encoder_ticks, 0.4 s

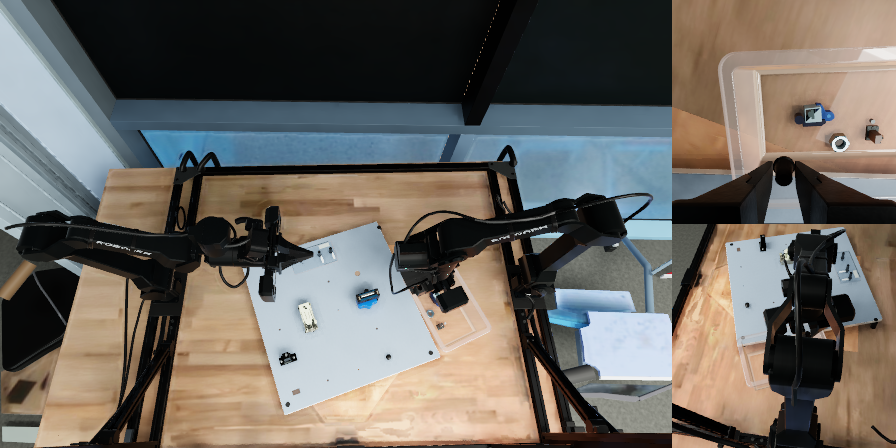R joints 2 89 61 -63 1 -20, 254 4 90, -1 -2 -100, -37 93 -1, 15. Camera 482 327 1047, 0 -44 -90, -100 1 0
2068,3061,2742,1332,2061,1822,15

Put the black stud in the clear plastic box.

2205,2978,2628,1361,2059,1945,0
